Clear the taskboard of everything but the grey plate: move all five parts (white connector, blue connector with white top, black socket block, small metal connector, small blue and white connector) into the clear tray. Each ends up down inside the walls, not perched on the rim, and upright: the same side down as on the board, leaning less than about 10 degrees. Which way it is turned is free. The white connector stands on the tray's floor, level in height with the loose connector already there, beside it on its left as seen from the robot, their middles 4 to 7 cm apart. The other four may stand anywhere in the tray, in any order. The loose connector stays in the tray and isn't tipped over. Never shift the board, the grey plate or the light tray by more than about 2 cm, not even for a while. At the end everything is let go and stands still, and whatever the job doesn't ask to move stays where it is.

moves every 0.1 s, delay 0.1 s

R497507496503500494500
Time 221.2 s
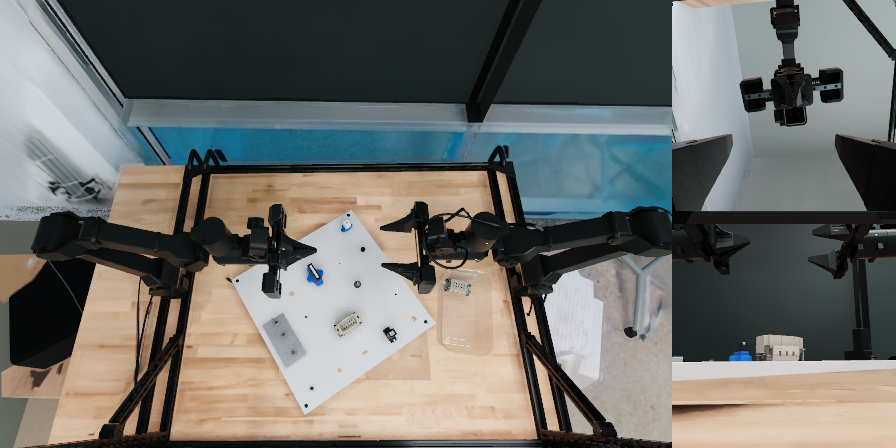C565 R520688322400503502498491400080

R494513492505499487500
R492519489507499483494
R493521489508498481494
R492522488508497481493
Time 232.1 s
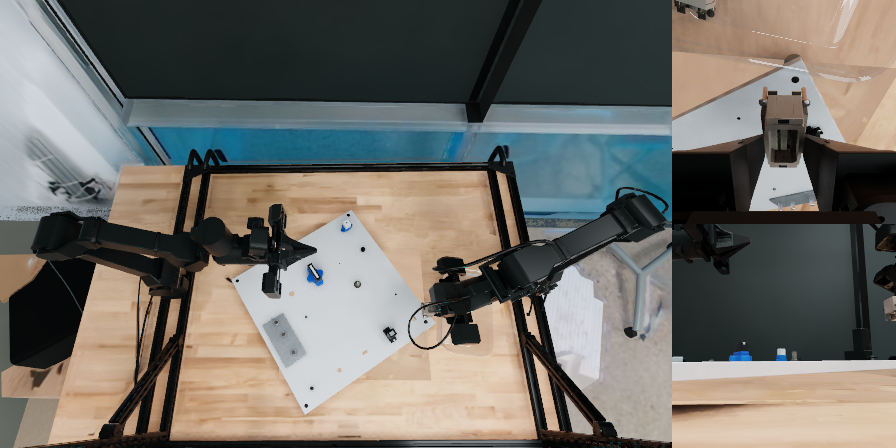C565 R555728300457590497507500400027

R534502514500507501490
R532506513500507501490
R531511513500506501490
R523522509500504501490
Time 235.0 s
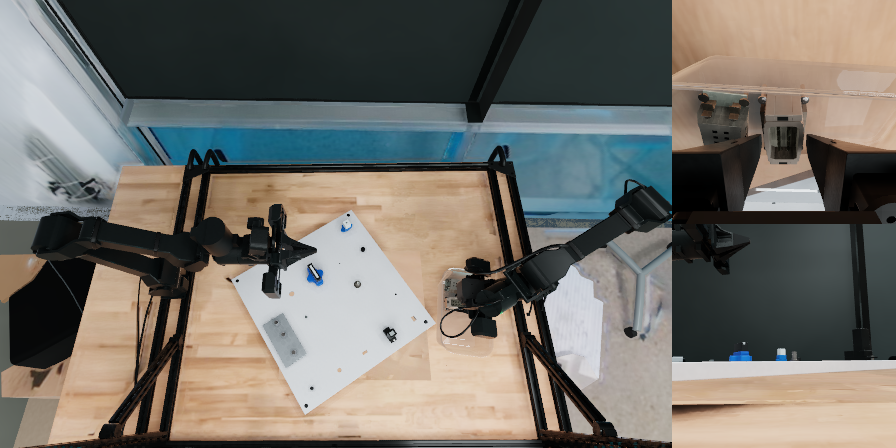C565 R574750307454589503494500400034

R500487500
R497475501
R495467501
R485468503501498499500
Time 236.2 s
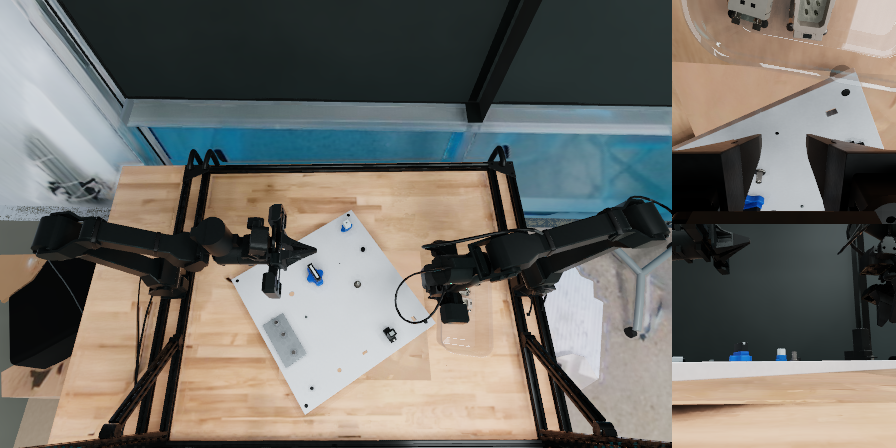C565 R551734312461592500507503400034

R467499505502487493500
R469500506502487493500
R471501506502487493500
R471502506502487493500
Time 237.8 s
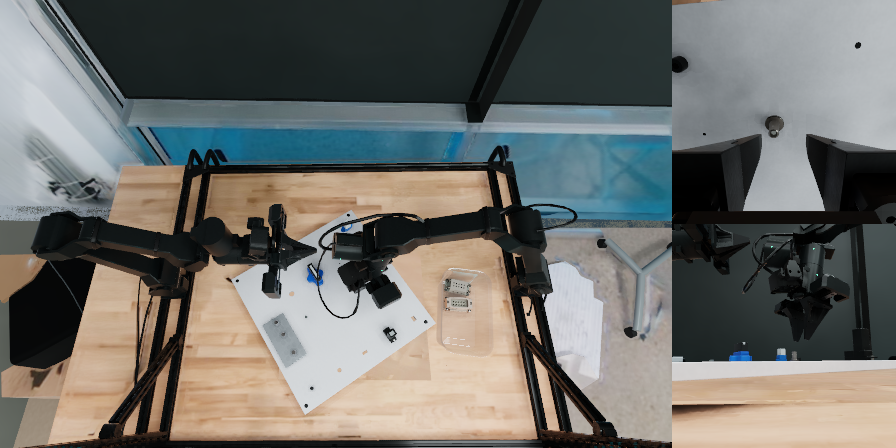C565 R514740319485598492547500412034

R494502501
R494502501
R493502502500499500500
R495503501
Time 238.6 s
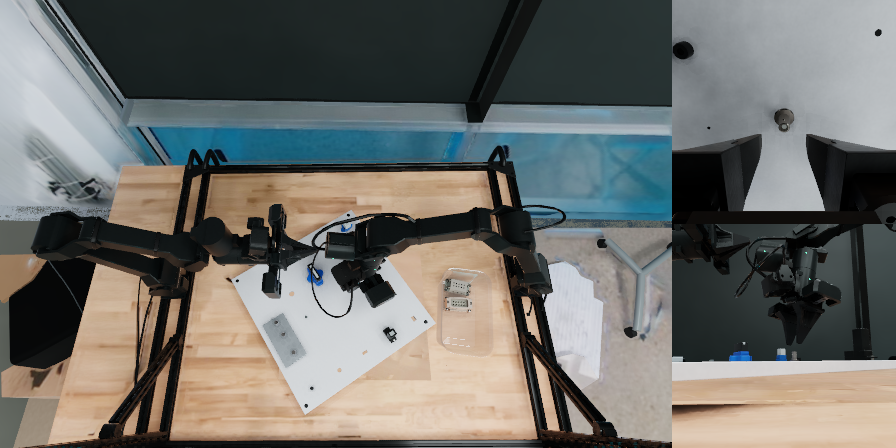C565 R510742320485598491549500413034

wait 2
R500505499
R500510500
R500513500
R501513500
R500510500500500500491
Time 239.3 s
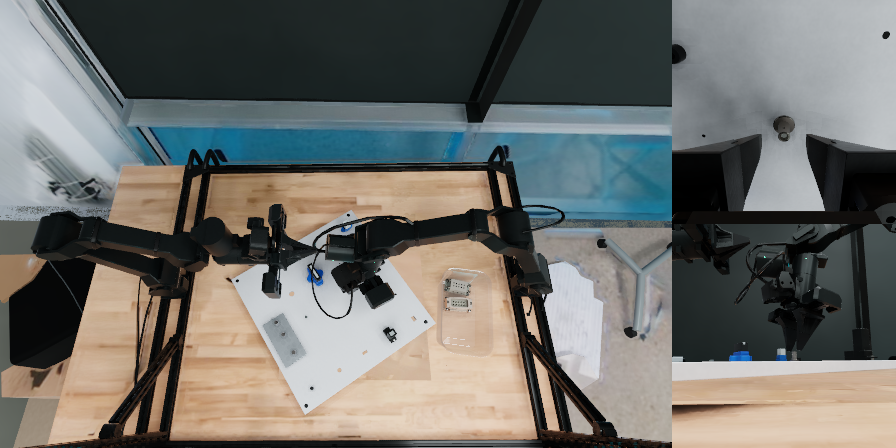C565 R510746320485598491549500413034

R500507500500500500491
R500505500501500500469
R501503500500500499474
R500493500500500500487
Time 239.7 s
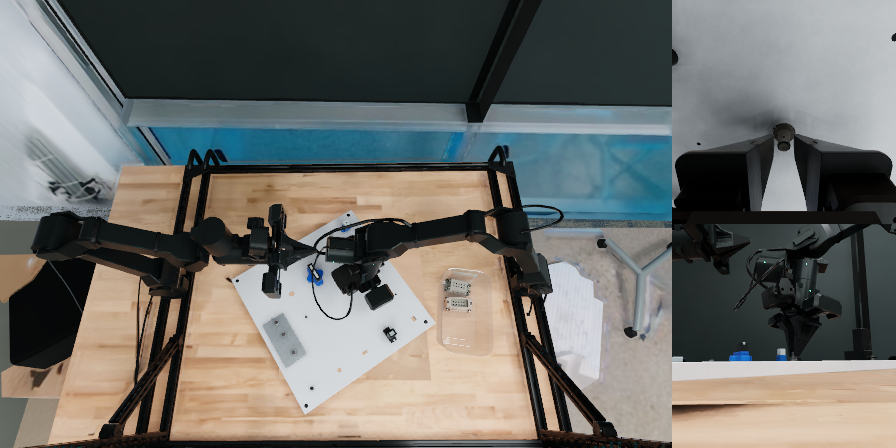C565 R510748320485598491549500413014

R500485500500500500487
R506477497500500500487
R512471495
R523470491
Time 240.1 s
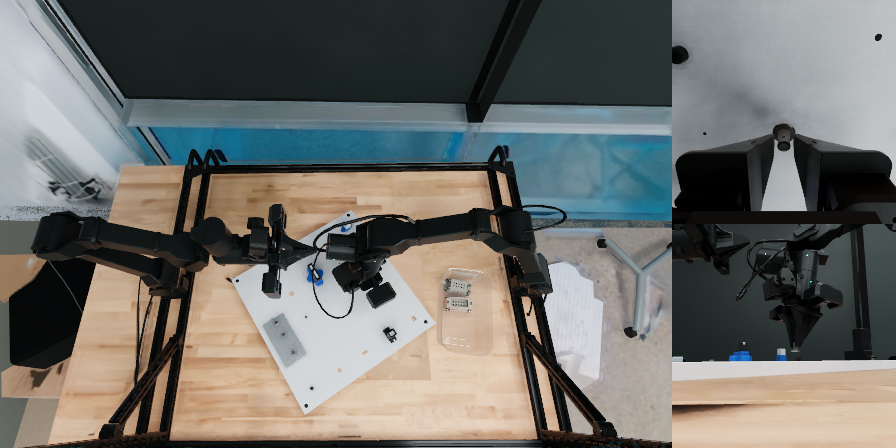C565 R512742319485599491549500413014

R532472487
R521485491
R507495498
hold
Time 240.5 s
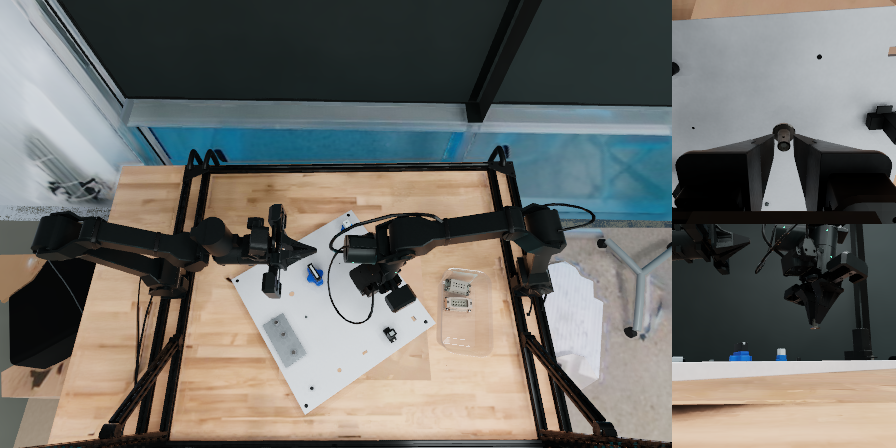C565 R520733315485598491549500413014

hold
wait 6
R511501494500494500490
R522501491501488499490
R531503487501484498490
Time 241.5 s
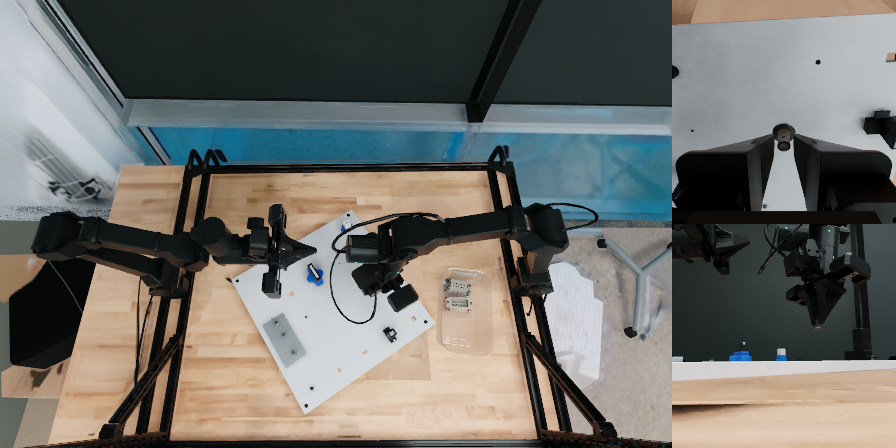C565 R523733315486599491553500415014

R531502487501483499490
R533502487501482499490
R532501486501481500490
R531502487501481500490
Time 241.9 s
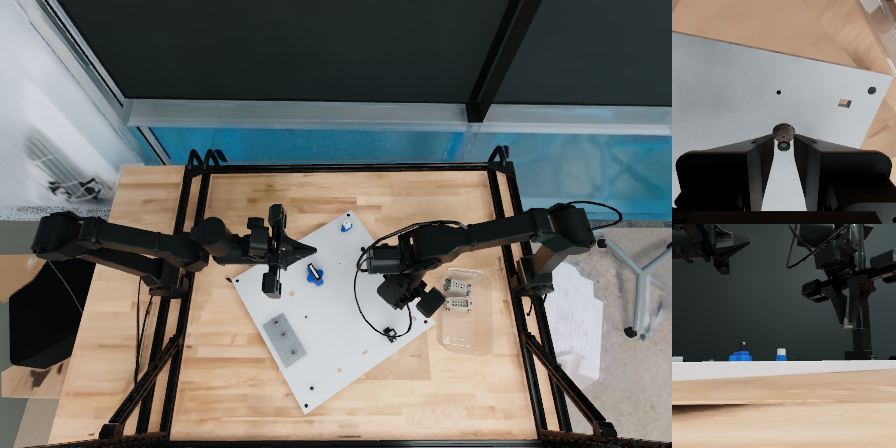C565 R535734309489599489572500430014

R530502488501481499490
R529502489500481499490
R527501489500481499490
R525500489500483500490
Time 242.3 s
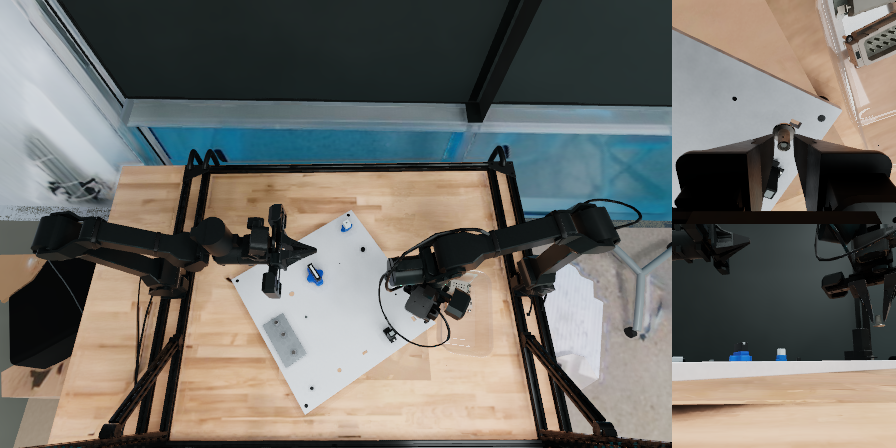C565 R547734305493599487588500452014

R524500490500484500490
R527501489499484500490
R530501488499484499490
R532501487500485500490
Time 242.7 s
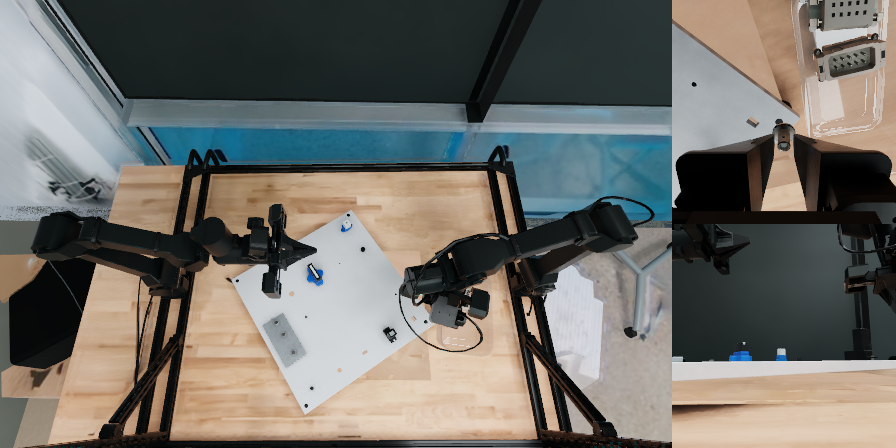C565 R559734300497599485597500476014

R532501487500487500490
R532502487499489500490
R532503487499490500490
R531507487499491500490
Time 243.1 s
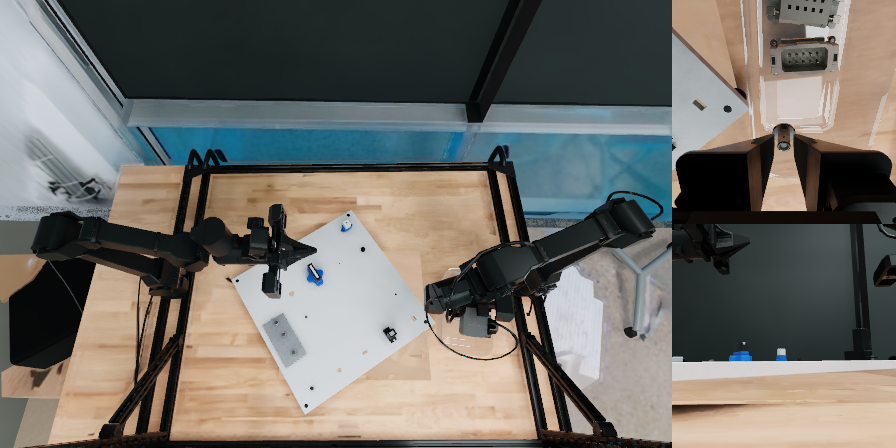C565 R570734295499599484600500491014

R530512488499491500490
R521520492499494500490
R513526494500496500490
R505518498
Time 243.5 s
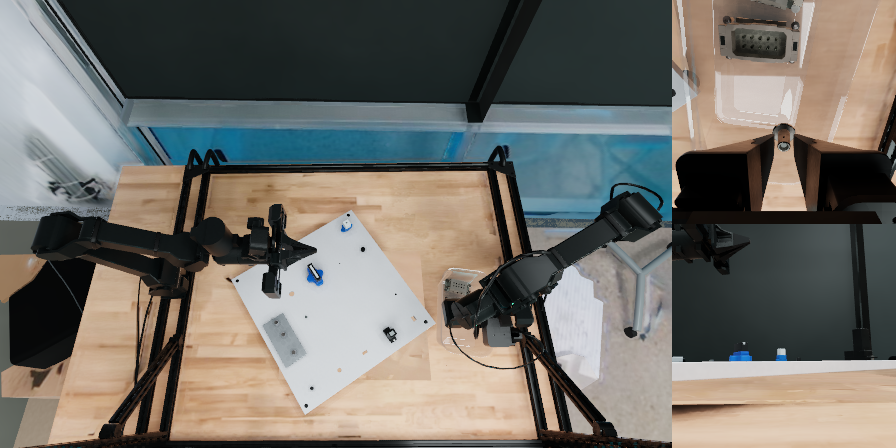C565 R580741291500599483600500502014

R502516499
R500517501
R500519500
R500513500
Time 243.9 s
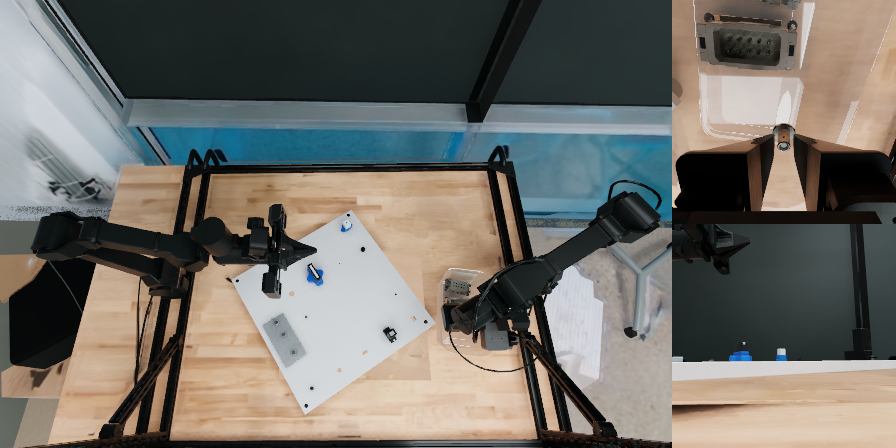C565 R581747291500599483600500502014

R500510501
R501509500
R501509501
R500508501
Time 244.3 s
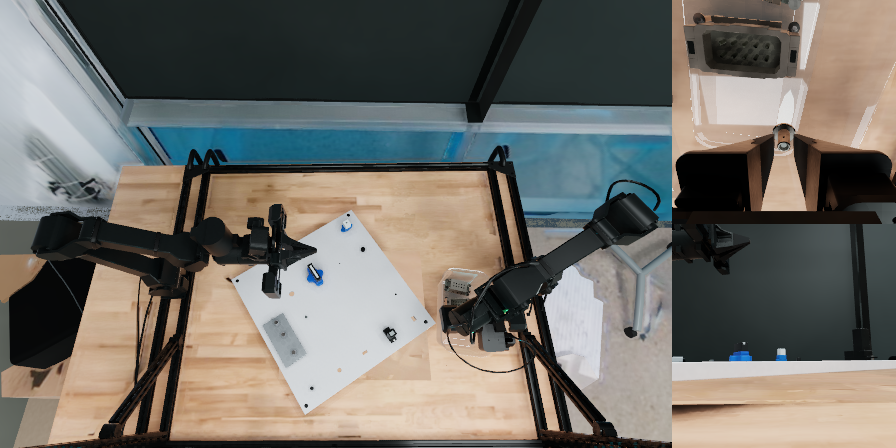C565 R581751291500599483600500502014

R500507501
R500506500
R500505500
R501504501
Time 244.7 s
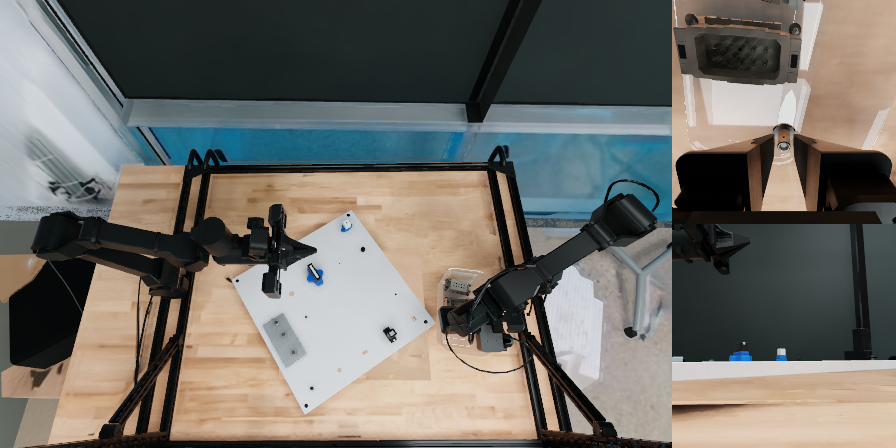C565 R581754291500599483600500502014

R500504500
R501503500
hold
hold
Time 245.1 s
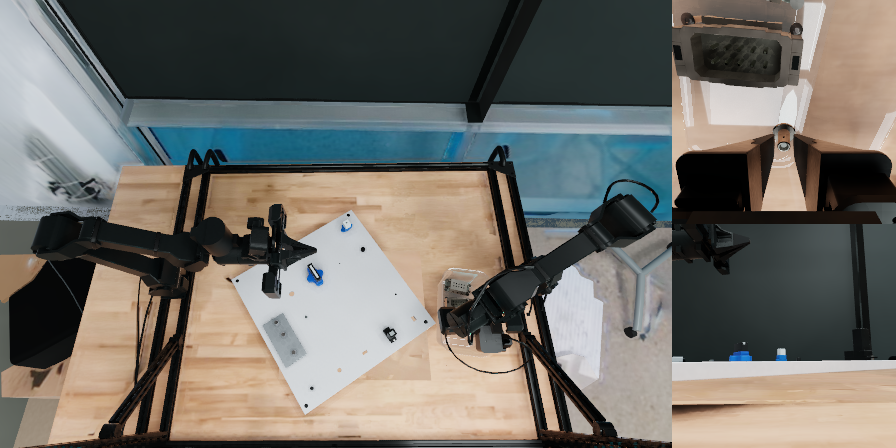C565 R581754291500599483600500503014

hold
R500501500500500499514
R501501501500500499508
R500500500499500500506
hold
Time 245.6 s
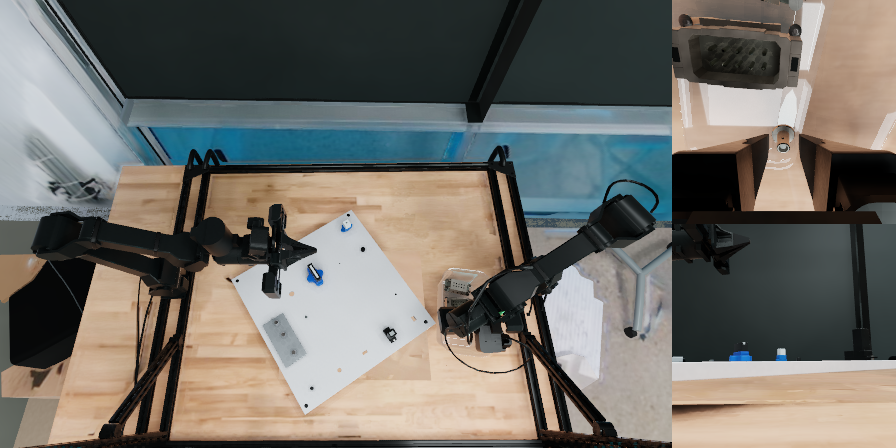C565 R581755291501599483600500502022

R500493500
R500486500
R499472500
R499462500
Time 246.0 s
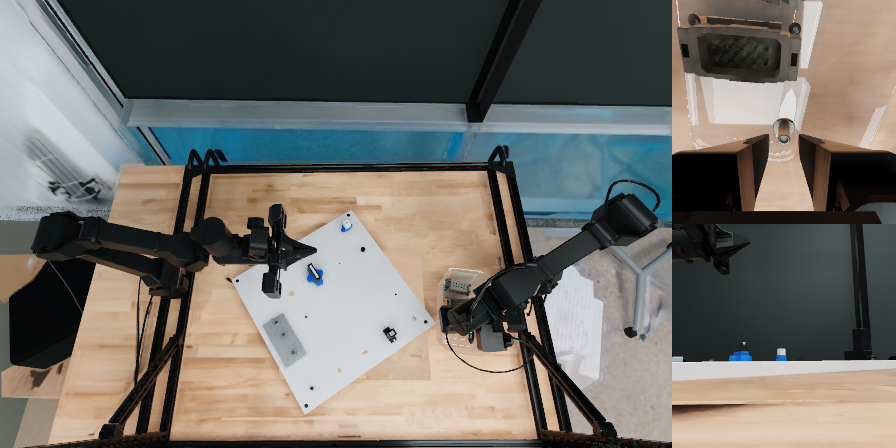C565 R581751291500599483600500502022

R491461499501503500500
R483466499502506499500
R474476498501509499500
R469484498501510498500
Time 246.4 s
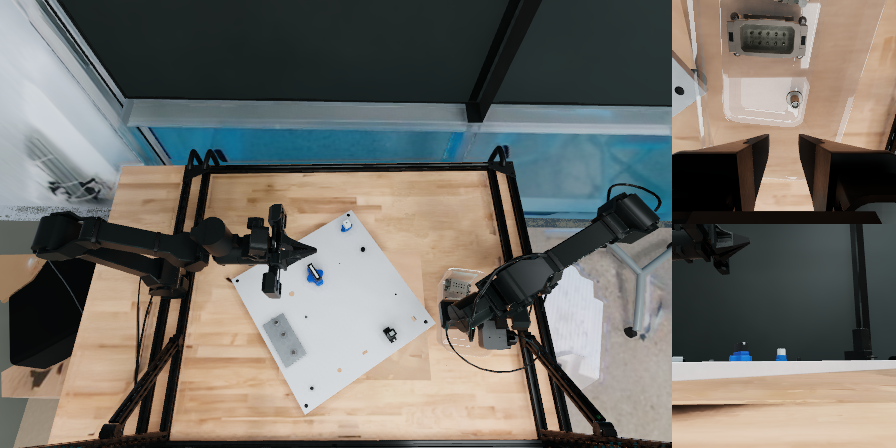C565 R576737290500599484600499497022

R467493498502511498500
R465496498502512499500
R466498498502515499500
R468499498502517498500
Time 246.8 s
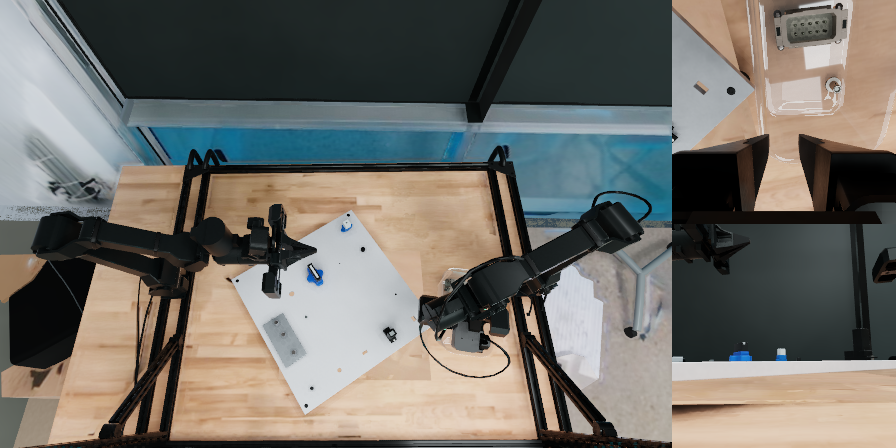C565 R563734289501599487598497481022

R473499498503519498500
R478499499503520498500
R483499500503518499505
R487500500502516498505
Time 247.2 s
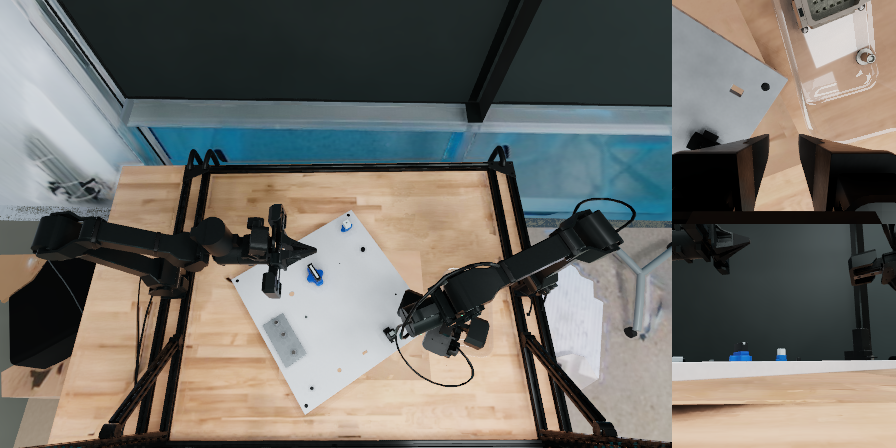C565 R553734289500600491590496457023

R487500500502516499507
R487499499502518499500
R482500500503520499505
R478501499503520499500
